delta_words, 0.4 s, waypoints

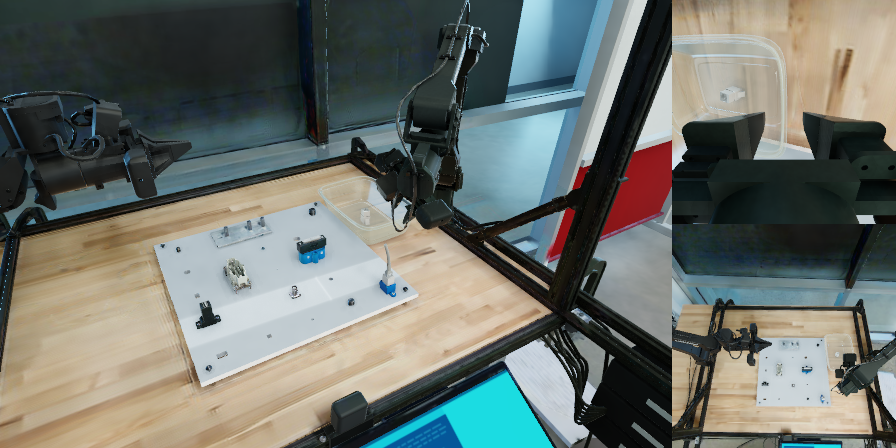R 133 449 756, -18 94 30, 47 35 -81, 38. Camera 536, 0 53 85, 100 0 0

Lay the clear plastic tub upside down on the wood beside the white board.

R left 7 down 34 away 7 tipleft 1 close 12
